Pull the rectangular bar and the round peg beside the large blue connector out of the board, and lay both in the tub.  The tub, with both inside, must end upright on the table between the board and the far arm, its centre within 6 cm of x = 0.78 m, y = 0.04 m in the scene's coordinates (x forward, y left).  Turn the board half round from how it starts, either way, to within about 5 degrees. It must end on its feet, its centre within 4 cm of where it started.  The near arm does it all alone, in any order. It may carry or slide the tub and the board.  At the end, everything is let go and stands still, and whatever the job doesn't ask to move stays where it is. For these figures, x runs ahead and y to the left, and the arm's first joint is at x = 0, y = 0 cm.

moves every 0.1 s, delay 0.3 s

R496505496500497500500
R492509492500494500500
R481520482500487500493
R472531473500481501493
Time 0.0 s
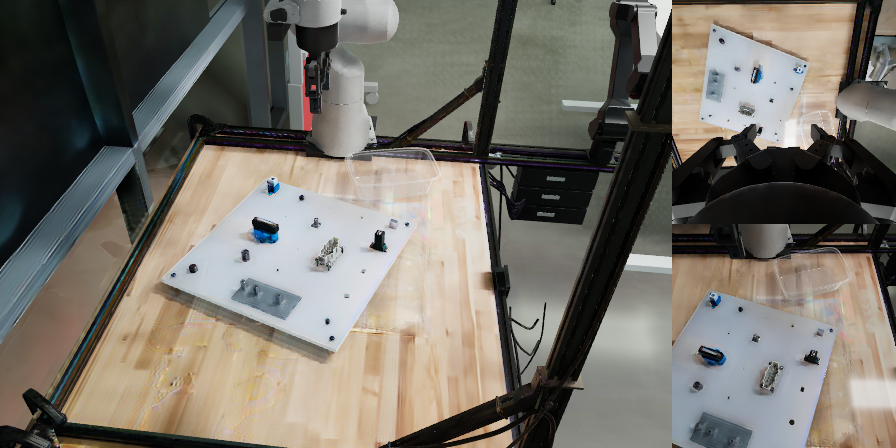C540 R495639507503600502515497599085e511553622

R462543463501475501489
R456552457502470501493
R453556452502467501489
R452557448502466501493
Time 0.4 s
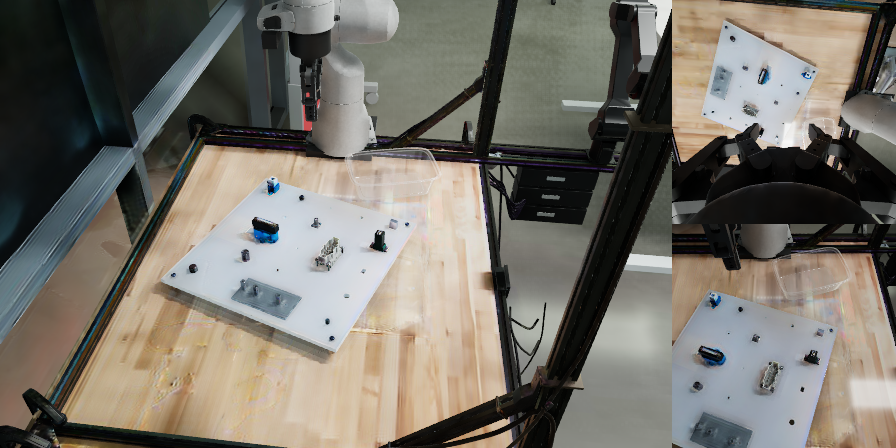C540 R491642502502600500502500600077e509551617

R451557446502466501489
R451557446502465502493
R451559446502465502488
R453561446502465501493
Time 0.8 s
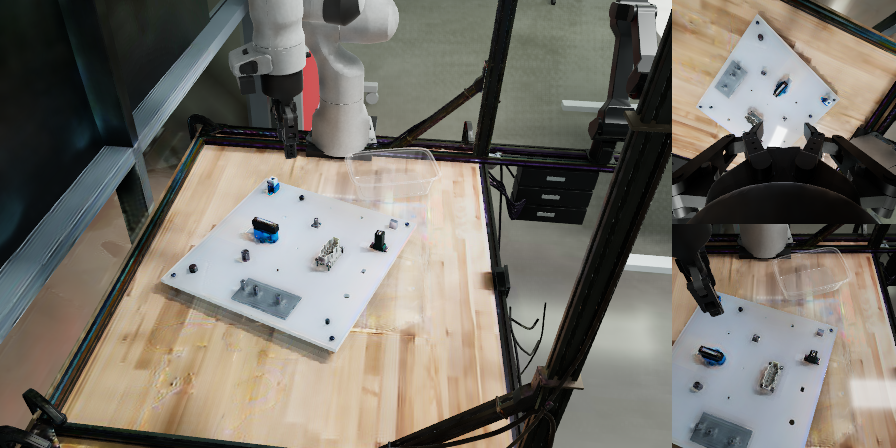C540 R478657491502600499471502596063e504546597

R461562453502467501490
R467563460501469501495
R478554472501475501494
R486544482501481500500
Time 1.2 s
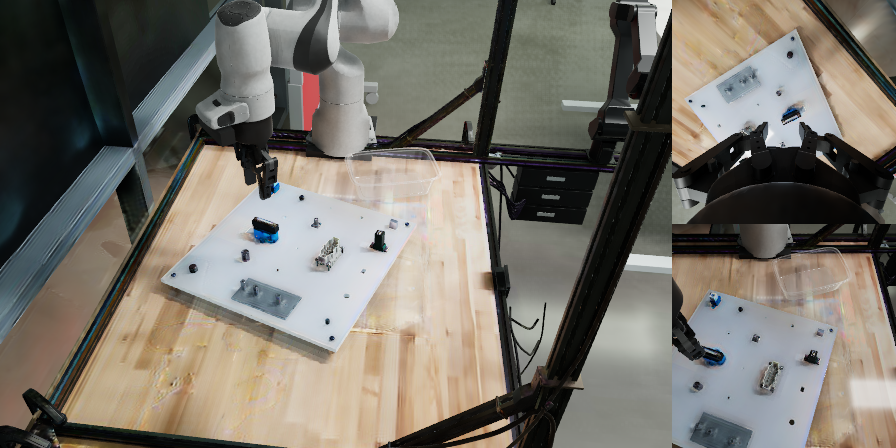C540 R464672477501600499440501580049e499547573

R491528489501489500500
R495515492500494500500
R498506494499497499500
R499503495
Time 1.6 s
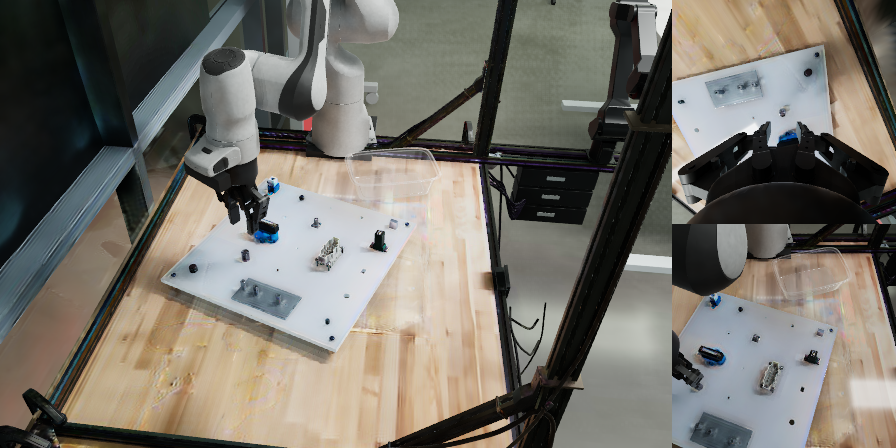C540 R458686470500600500423499563042e497552555

R499503496
R499504497
R499504498
R499504498
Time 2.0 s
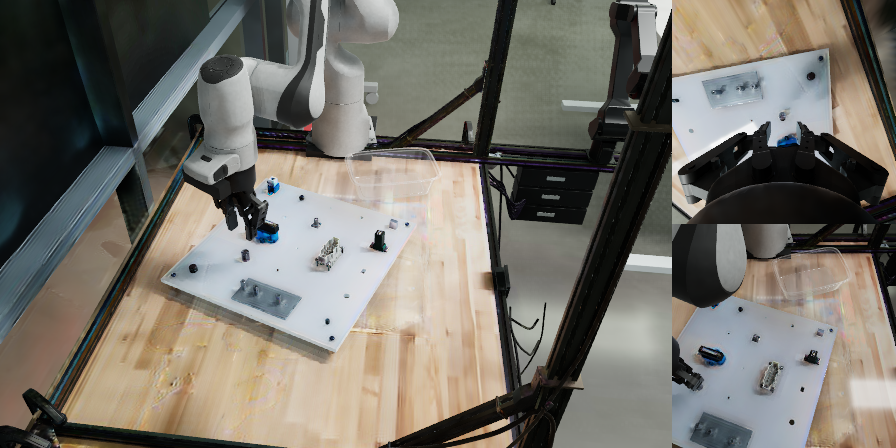C540 R457688469500600500421500561042e497553552

R500504499
R500502499
hold
hold
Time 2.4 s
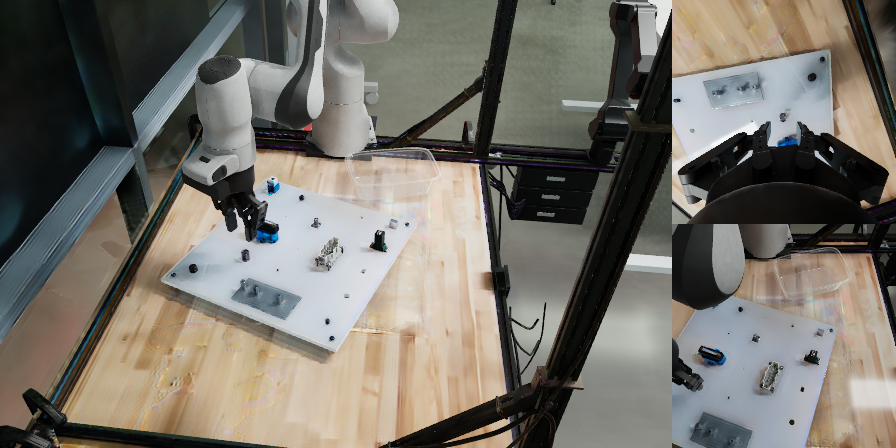C540 R457688469500600500420501560042e497553552

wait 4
R501508501
R501515501
R501526500
R501533501
R501533501
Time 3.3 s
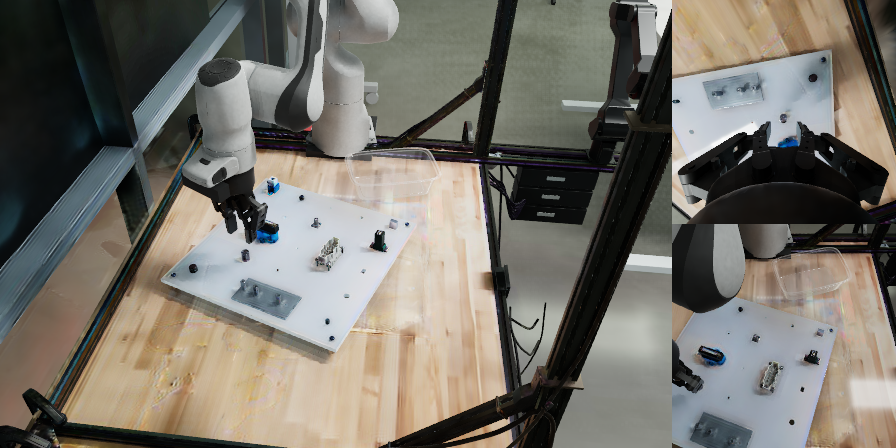C540 R457689468501600500420501560042e496554551

R501530501
R500521501
R500514500
R499507499500499501486
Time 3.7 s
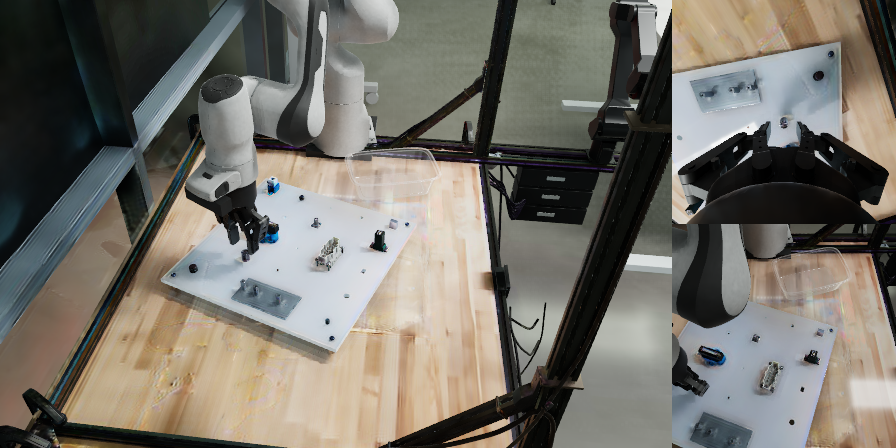C540 R457697468501600500420501561042e496556546

R499502498500499501486
R500500498500500500491
hold
hold
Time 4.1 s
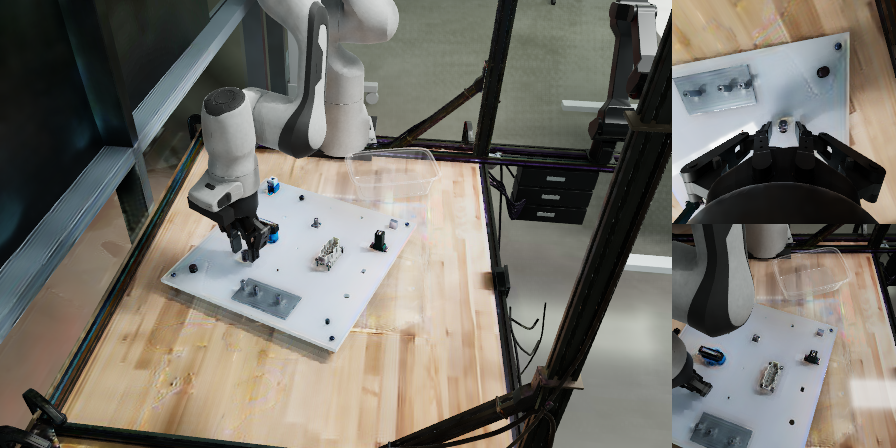C540 R458702469500600500420500560033e495558543

hold
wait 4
R500500500500500500472
R500500500500500500472
R500500500500500500476
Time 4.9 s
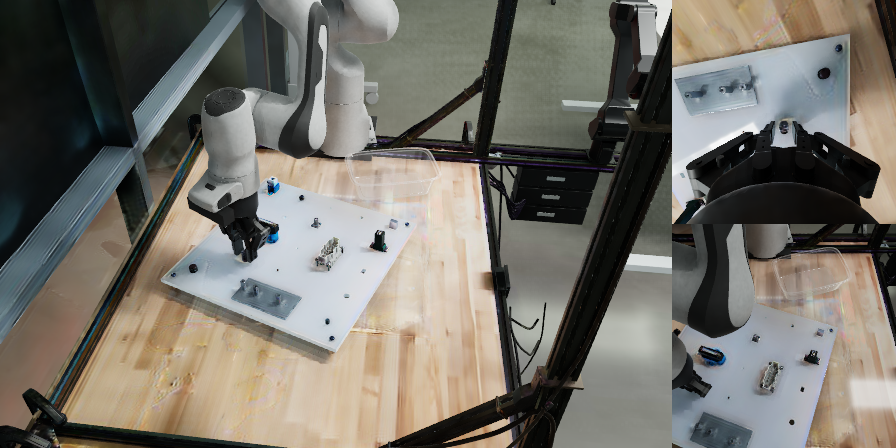C540 R458702468500600500420500560028e495559543

R500500500500500500485
R500500500500500500485
R500500500500500500485
hold
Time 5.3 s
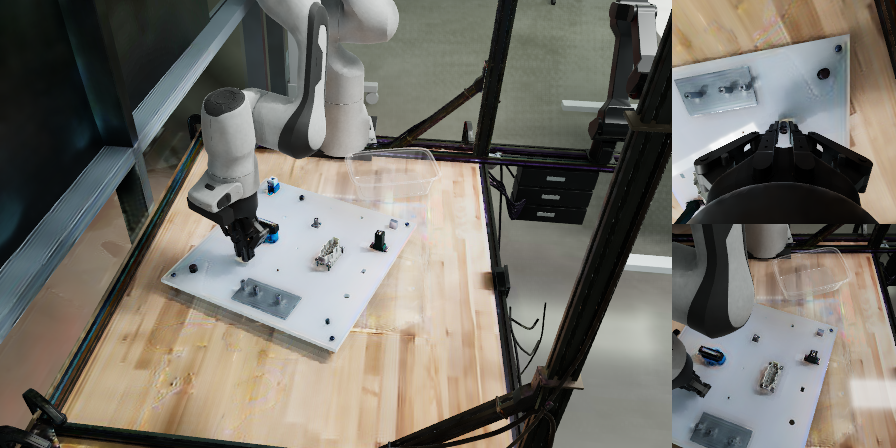C540 R457702468500600500420500560015e495558543

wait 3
R500493501
R500486501
R500478501
R500469501
R500460501
R500454501
R504442505501499500490
R508431509502498500490
R527437526505492498490
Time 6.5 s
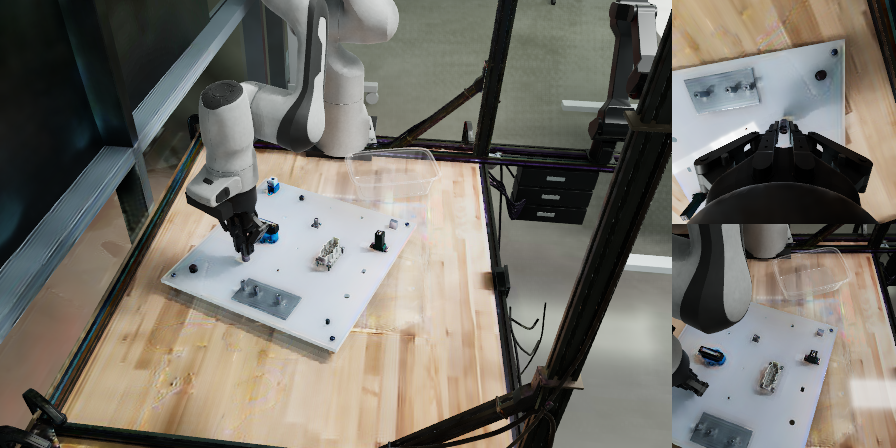C540 R457697468501600500420501560015e496557546

R544447544509487496490
R559469560512482494490
R569488570514478493490
R571500575515476494490
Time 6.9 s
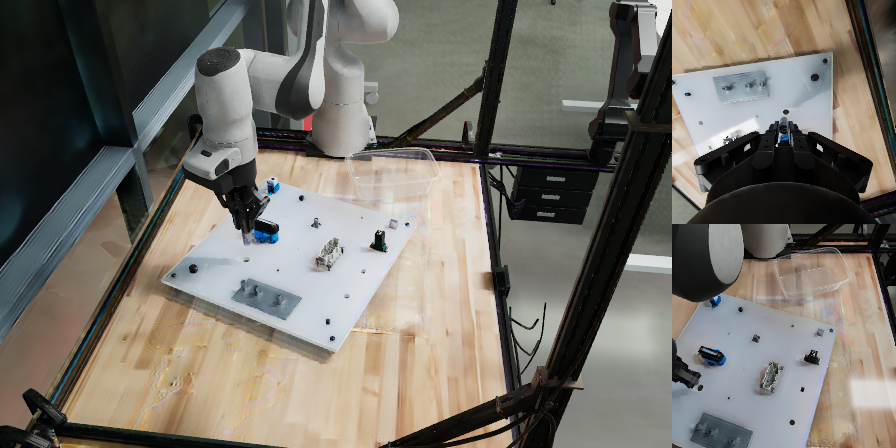C540 R460682469503600503417501556015e497551556

R570504576516475495490
R568504575516475496490
R566503574516475497490
R565502573515475498490
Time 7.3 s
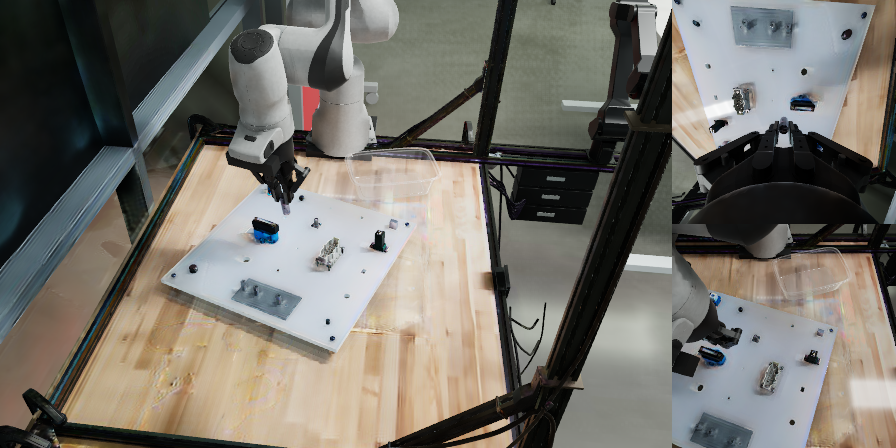C540 R480678485508598518408501538015e501547568

R563501572515475499490
R562501572516475500490
R561502571516475500490
R557502567515477501490
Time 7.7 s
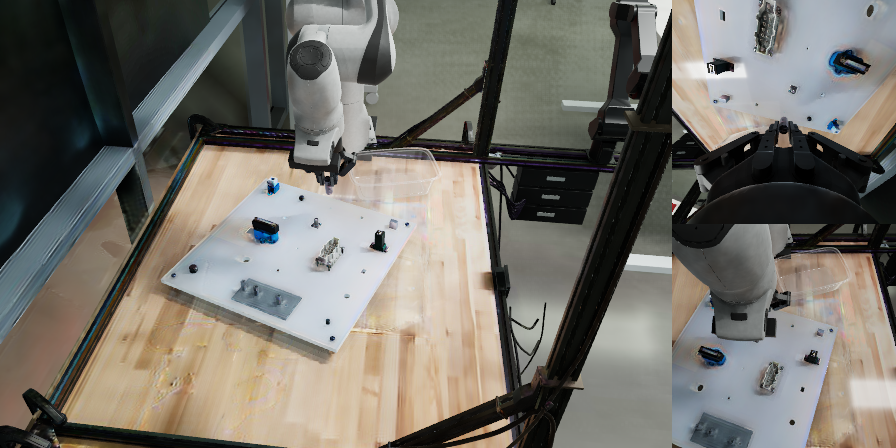C540 R501681503506593536401500515015e504546573

R553502562514479501490
R540501550511484501490
R528500539508488502490
R513499525505494502490
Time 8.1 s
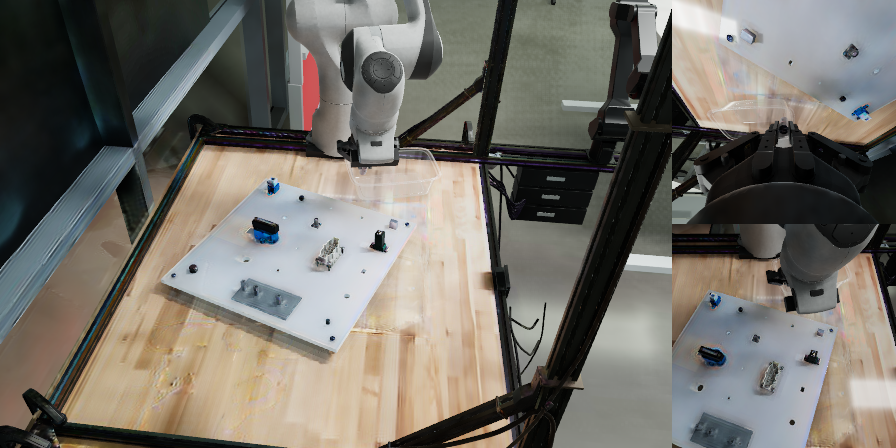C540 R521682522495586551401500490015e508546576

R504499516504498501490
R498499511
R497499510
R497498509
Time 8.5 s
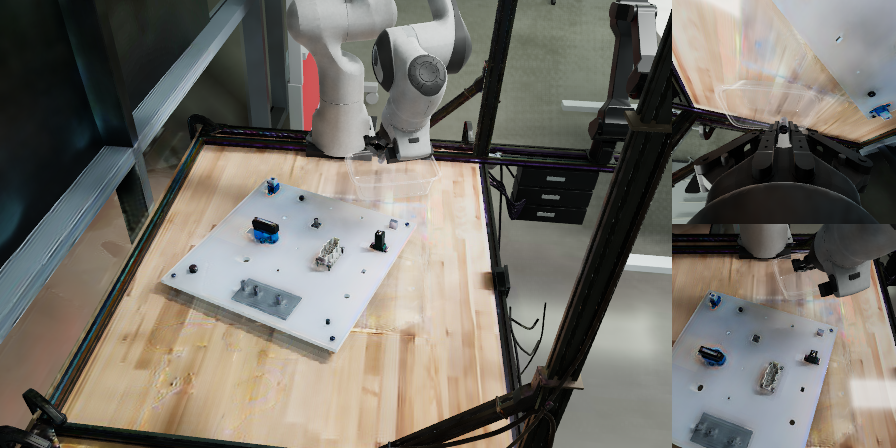C540 R531683531487582555403500476015e511546576

R497498509
R497498507
R498499505
R499499504
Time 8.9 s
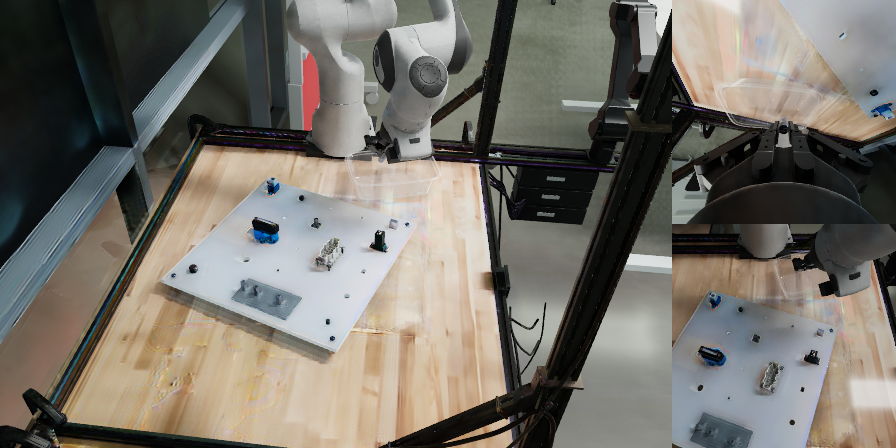C540 R531683532487581556403501476015e511546576

R500499502
R501498501
R501498500
hold
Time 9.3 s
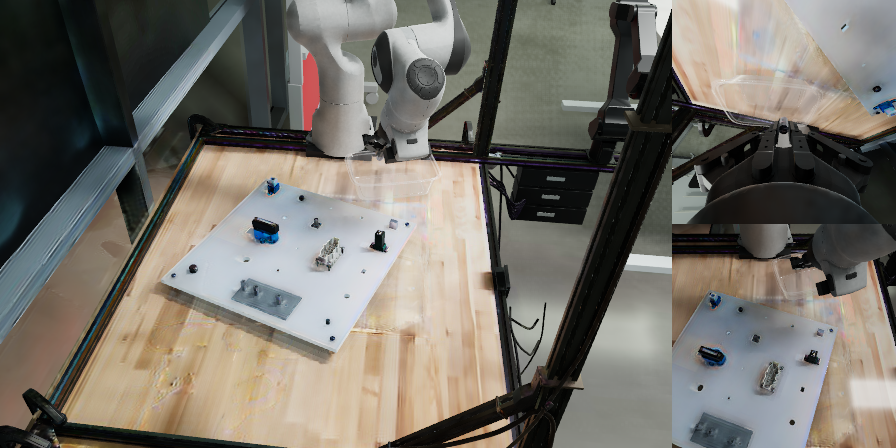C540 R530683533487580558403501477015e511546576

hold
hold
hold
hold
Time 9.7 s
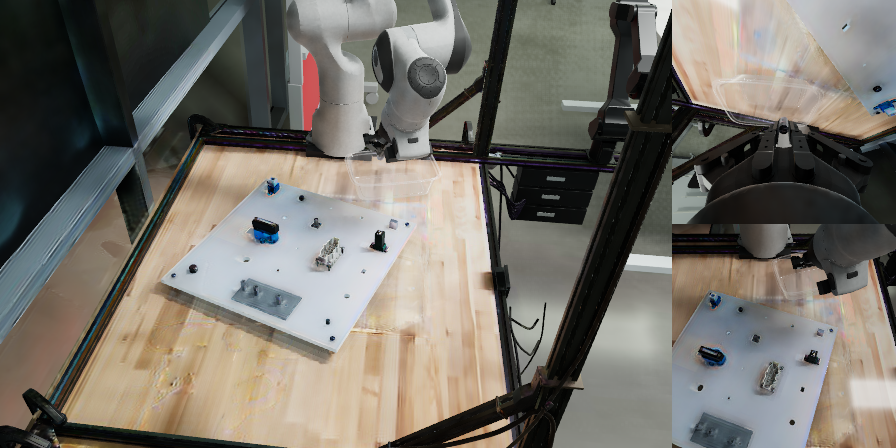C540 R530683533487581558403501477015e511546576

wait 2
R499506502
R499512504
R498526509
R498539512
R499548513
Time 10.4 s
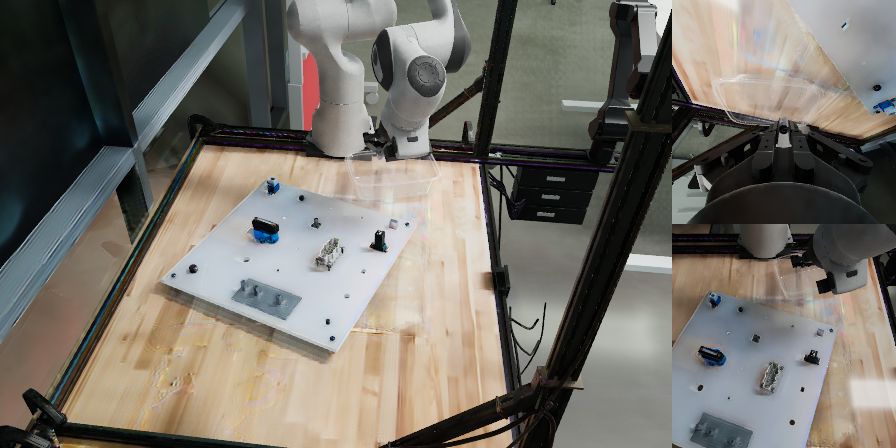C540 R530682534487581558403500477015e511546577

R499552513
R501546508
R502538502
R504526498
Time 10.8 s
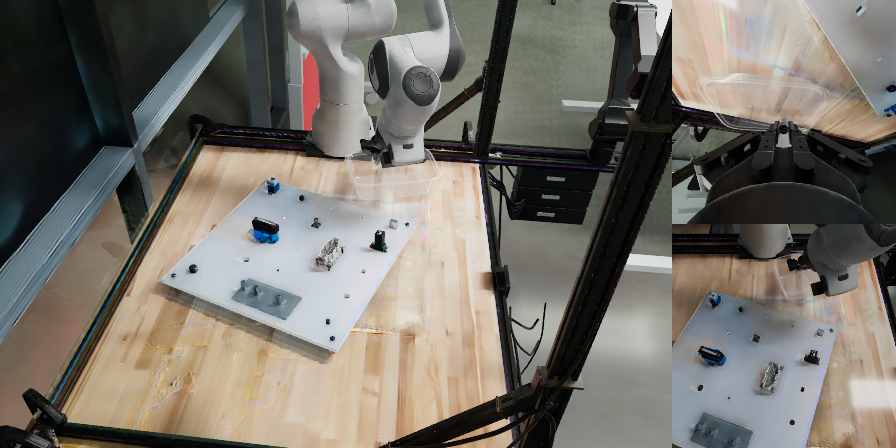C540 R529690538487581557403500477015e512546573

R504517496
R504511494499499500521
R505508493498499500521
R505508493498499499521
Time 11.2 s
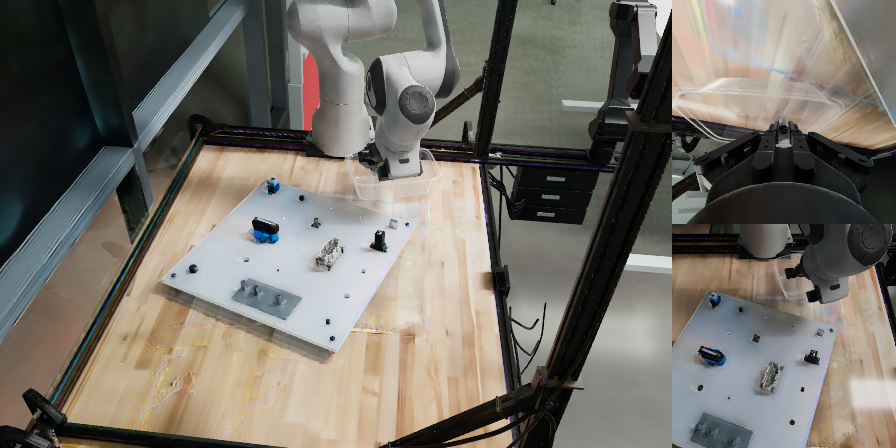C540 R528699541486580558403500477015e514548566

R505508493498499499511
R504507495
R503505497
R502504498
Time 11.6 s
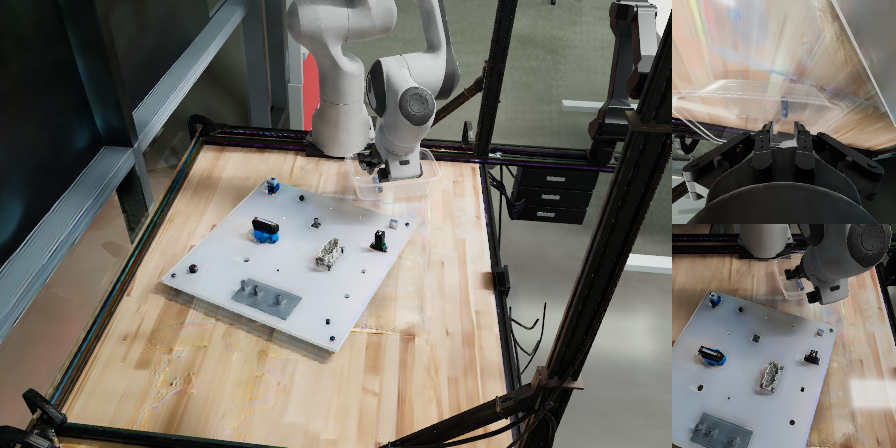C540 R528700540486581558403500477035e514548565

R501502498
hold
hold
hold
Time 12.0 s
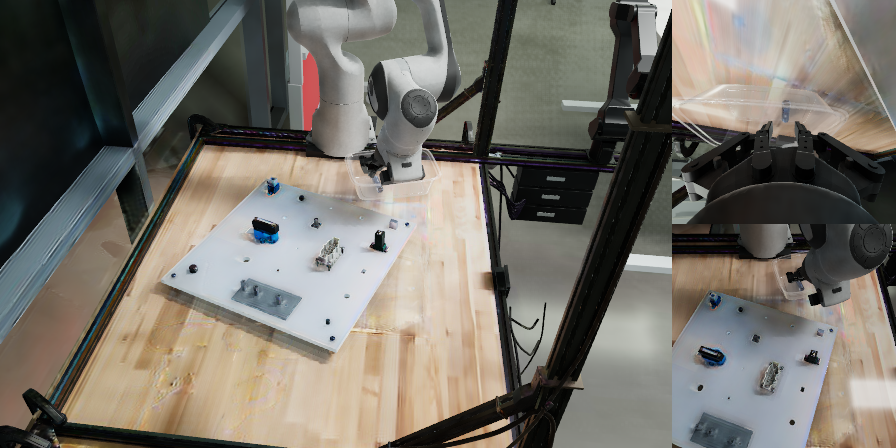C540 R529702540486581557403500477036e515549563

hold
R499492498499500500500
R500485495497500500500
R501468488494500499500
R501452482491500498500
R502443467486507497500
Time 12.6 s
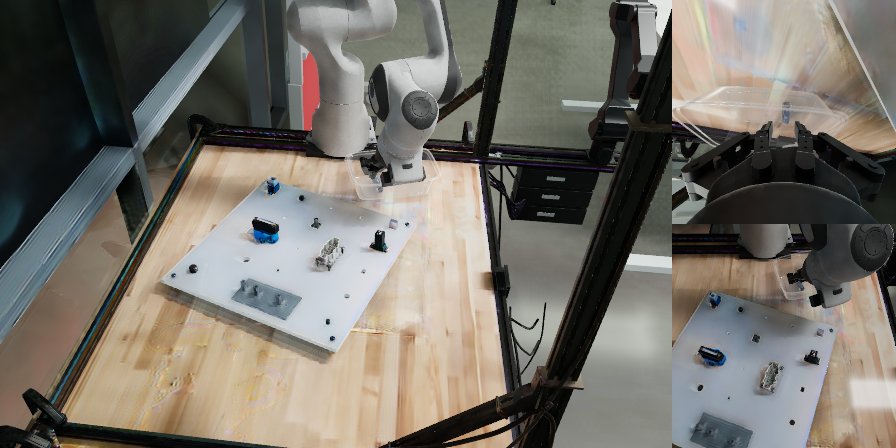C540 R529702539486581557403500477036e515549563

R502440453481513497500
R502451440477523498500
R502464432476530498500
R502479429476534500505
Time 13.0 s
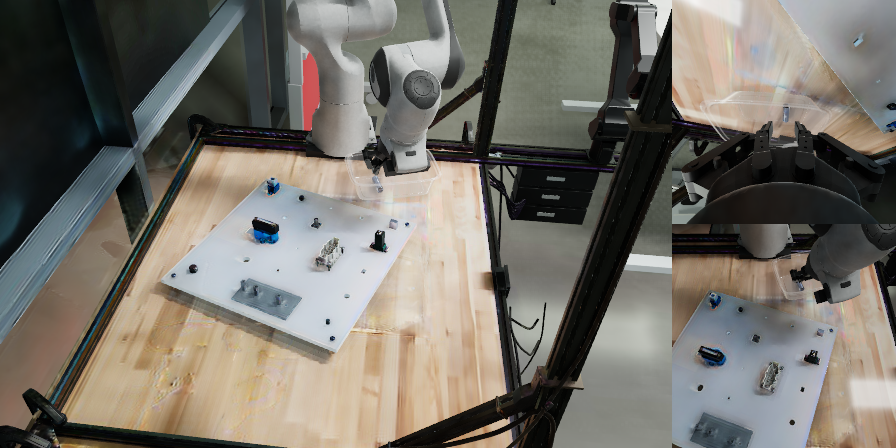C540 R531693530490587549402500479036e512547572

R502491428476536502505
R502505440478534504500
R503516451480532505500
R502523470485525505500
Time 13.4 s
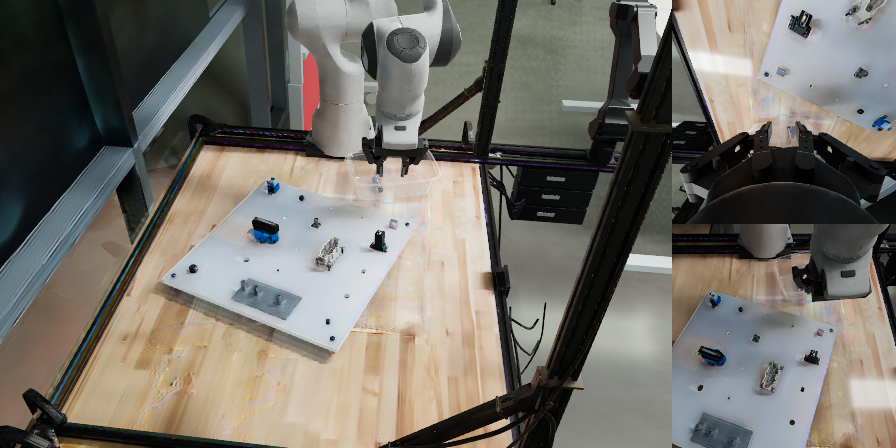C540 R533682509502597525400500508039e509545582

R500526485490519505500
R498520496494511504500
R496512501497506503500
R496505502498502502500
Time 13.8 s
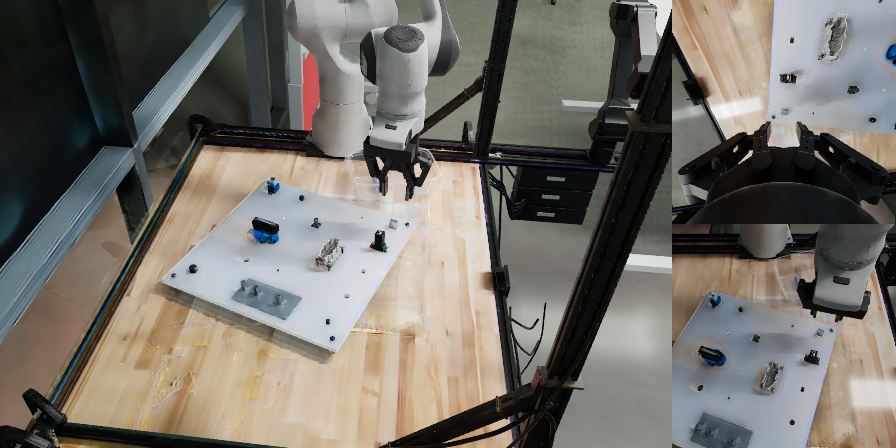C540 R534685493503600504408501538041e510546577

R495501502
R495500502
R495500503
R496500503
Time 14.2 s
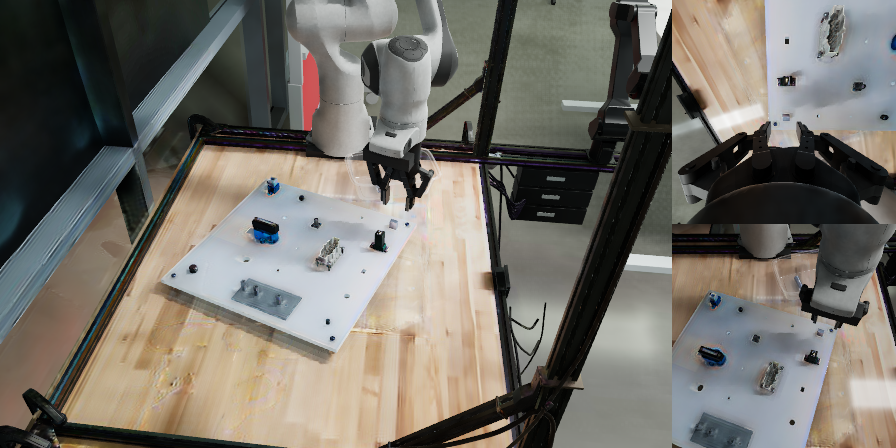C540 R534689492501600501411501545041e511546573

R498499503
R499498502
R499497501
R499497501
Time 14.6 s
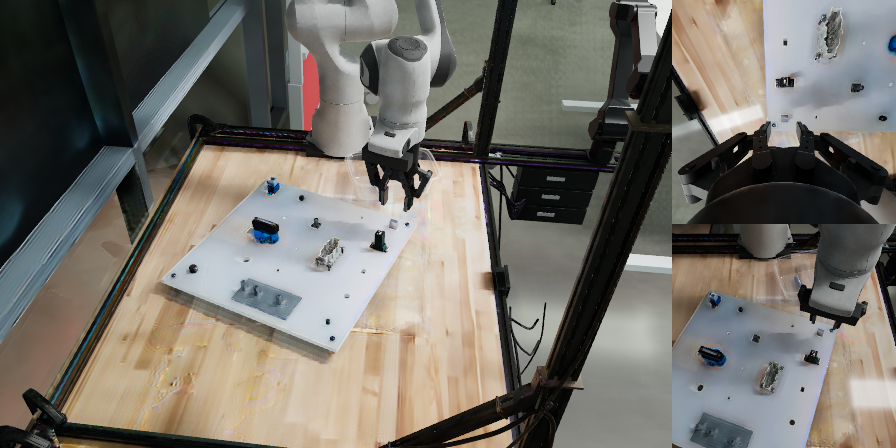C540 R533689492500600501411500545041e511546573

R499498501
hold
hold
hold
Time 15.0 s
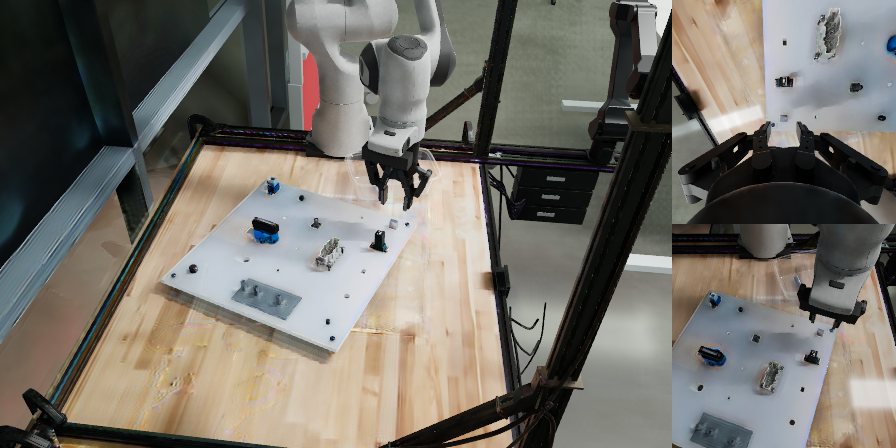C540 R533689493500600500411500545041e511546574

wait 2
R501508500
R501516500
R501527499
R502536499
R502537498
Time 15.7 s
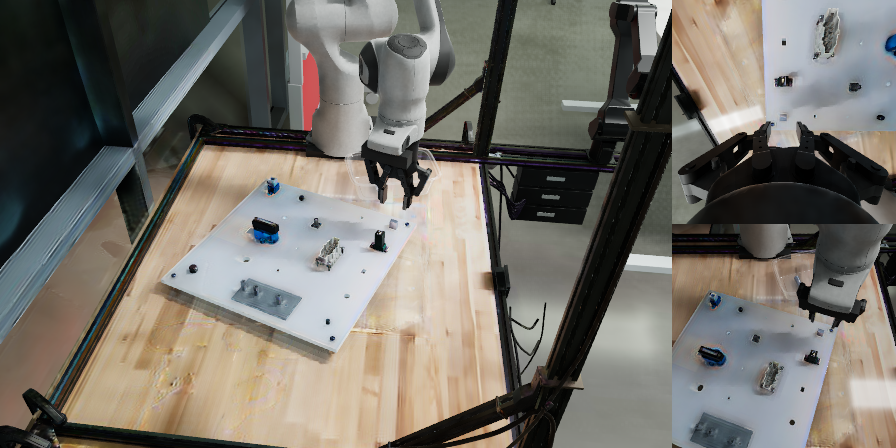C540 R533689493500600500411500545041e511546574

R502535497
R502527496
R502520495
R502513494501500500487
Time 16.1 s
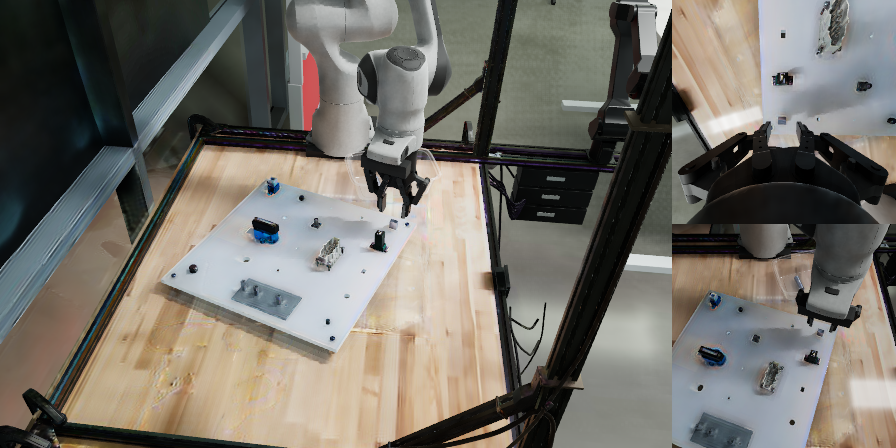C540 R533696494500600499410500544041e512547568

R502508493500500500487
R502505492500500500491
R502504492
R502505493
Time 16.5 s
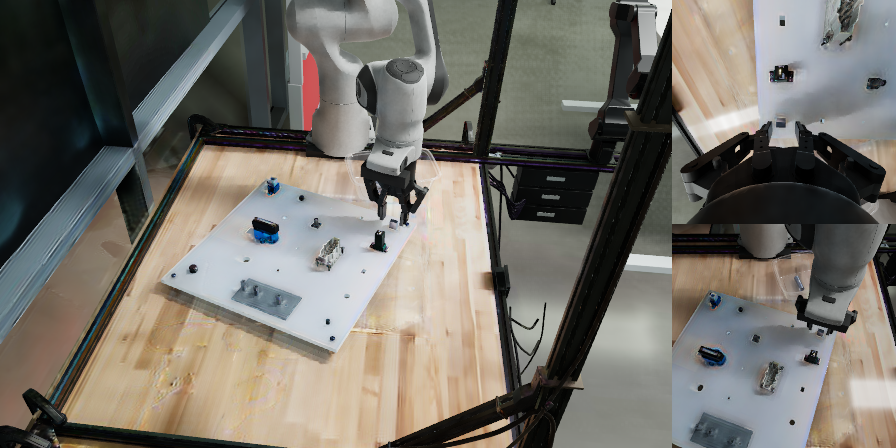C540 R533701495500600500410500544033e513549562

R502505493
R501505494
R501504495
R500503497
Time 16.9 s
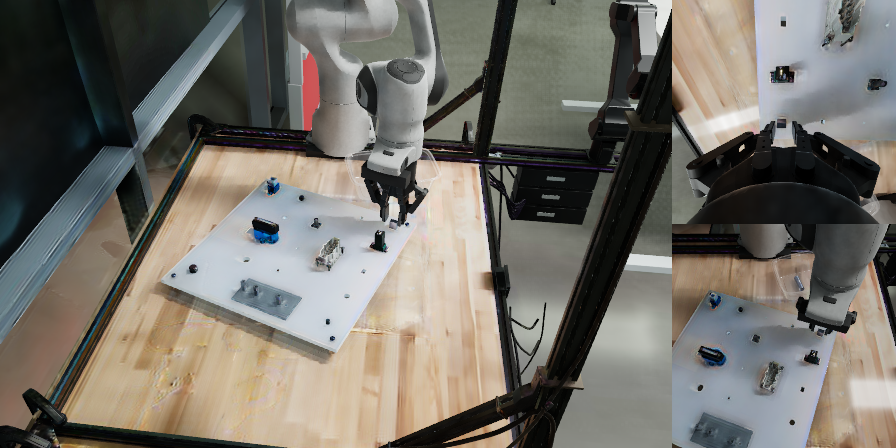C540 R533701494499600499410500544028e513549562

R499501498
R499500500500501500472
R499499500500500500472
R500499501500500500476
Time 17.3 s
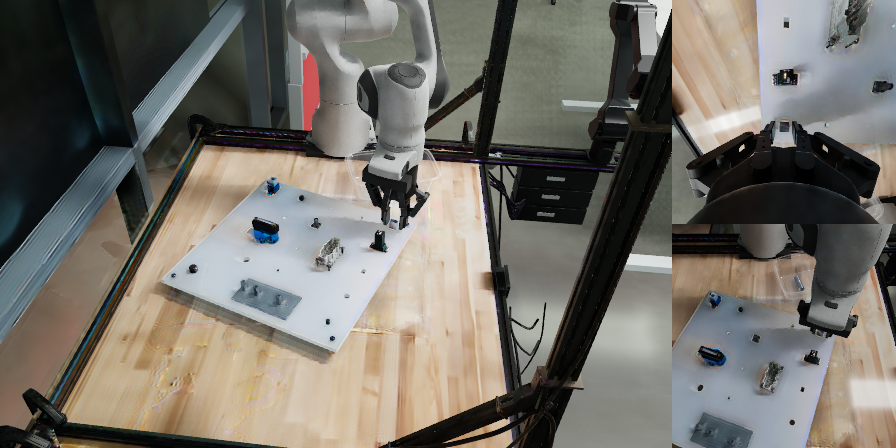C540 R534702493500600500410500544028e513550560

R500499501500500500485
R500499501500500500485
R500499501500500500485
hold
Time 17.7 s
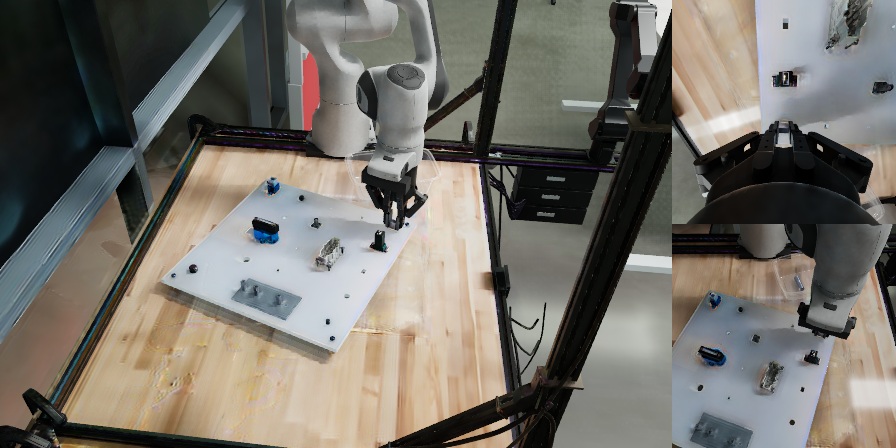C540 R533702493500600500411500545015e513550559

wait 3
R500492501
R500484501
R500476502
R500468502
R500460503
R501456504
R504448517506492497490
R508442531511485494490
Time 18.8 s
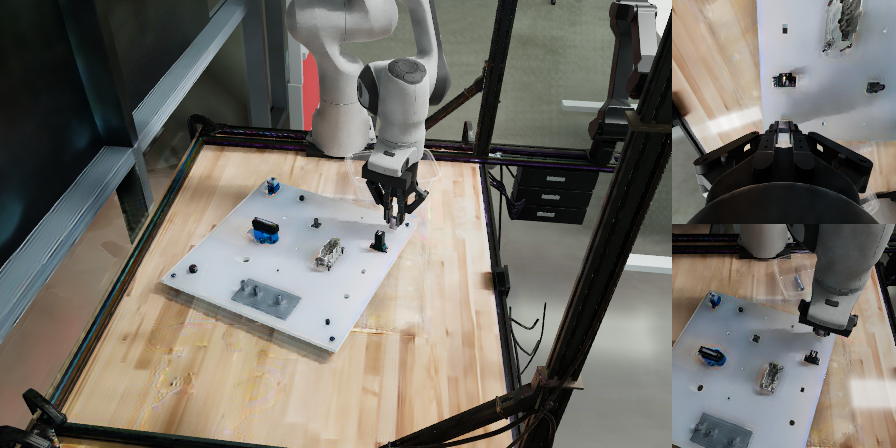C540 R533698492499600500411499545015e512549563

R514454552519475492490
R519468565524468491490
R521485574529463493490
R522497577532462494490
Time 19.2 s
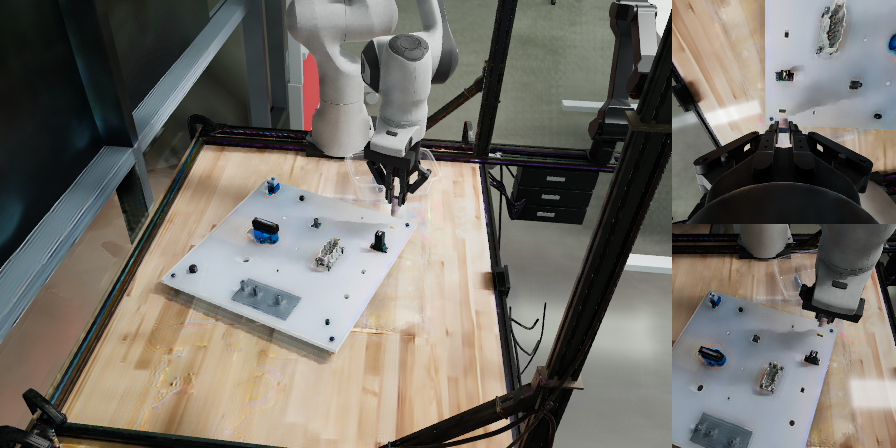C540 R534686496501600507408498538016e511546575

R522502572532463497490
R522504567531465499490
R519504552526472500490
R516503539521478501490
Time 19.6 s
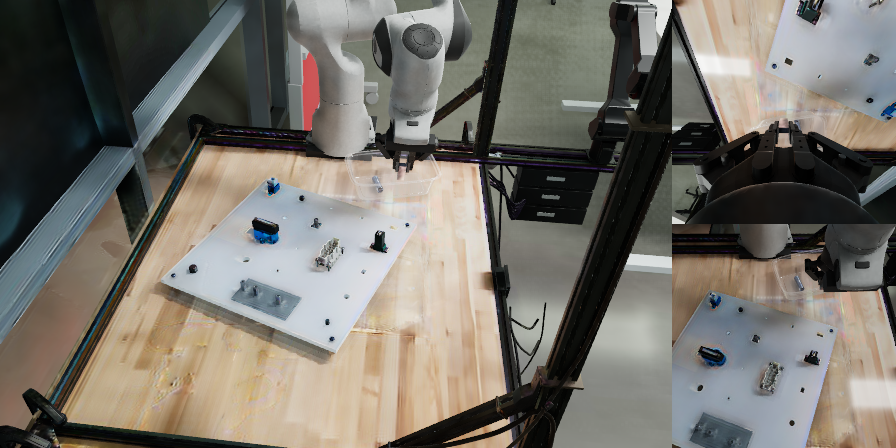C540 R539681518498594533400497503016e510545583

R510501522514486501490
R506499510509492500490
R503497503506495499490
R501496501504496499490
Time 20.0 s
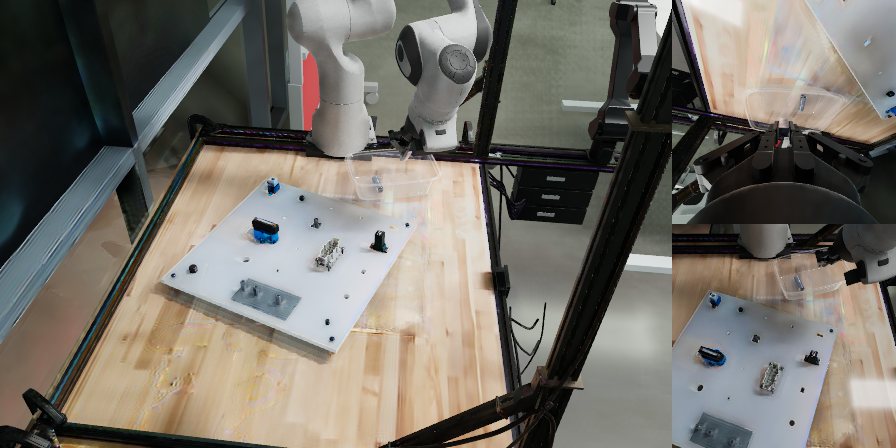C540 R544683534485584552403498476016e513546578

R501495501504497500490
R500495502504498500490
R500496501503498500490
hold
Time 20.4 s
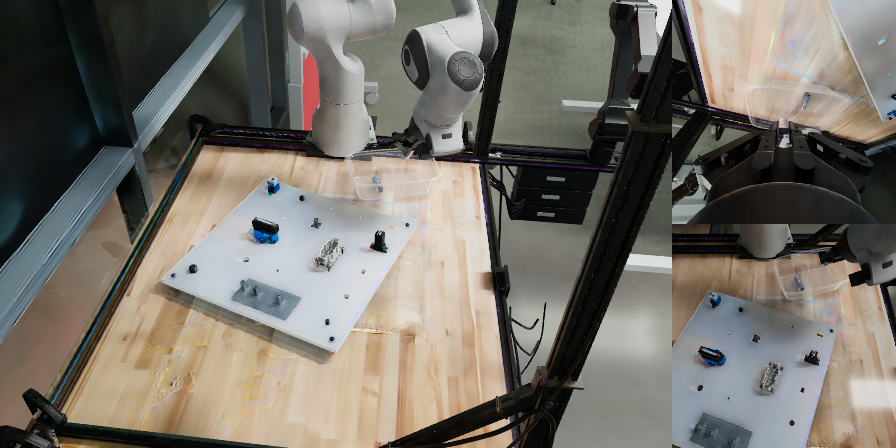C540 R545683535483582554404499472016e514546575

hold
hold
hold
hold
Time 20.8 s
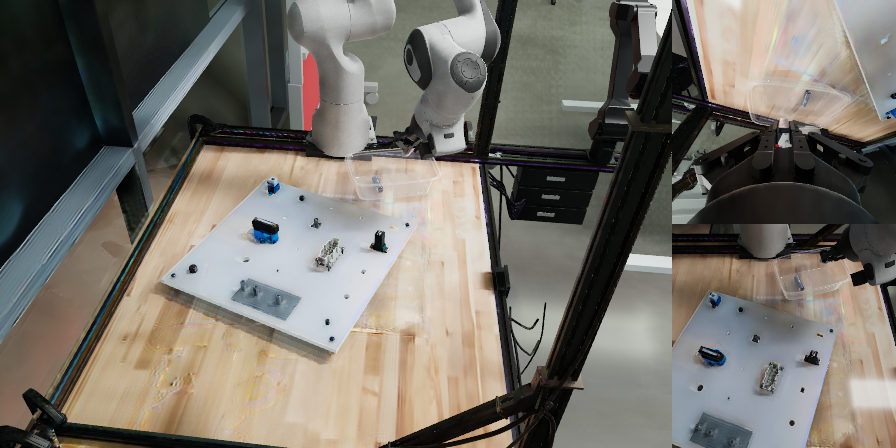C540 R545682535482581556405500470016e514546575

hold
hold
hold
R500506502
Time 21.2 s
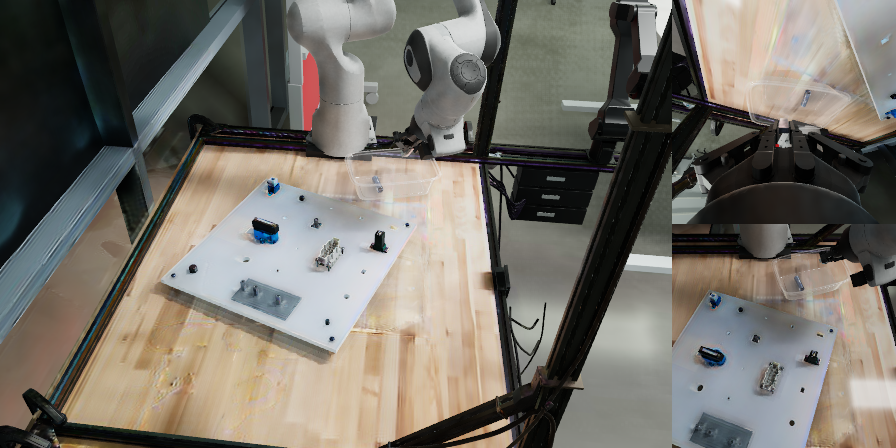C540 R545682535482581556405500470016e515546574

R500512505
R499526510
R498539515
R498549517
R498553519
R499546514
R500537509
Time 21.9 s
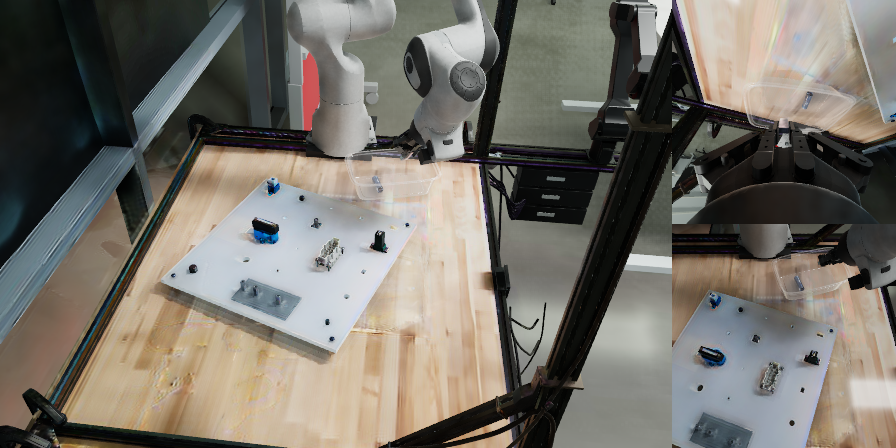C540 R545688537482580557405500469016e516547571

R502524504
R502514502
R502508500497501499521
R502505499497501499521
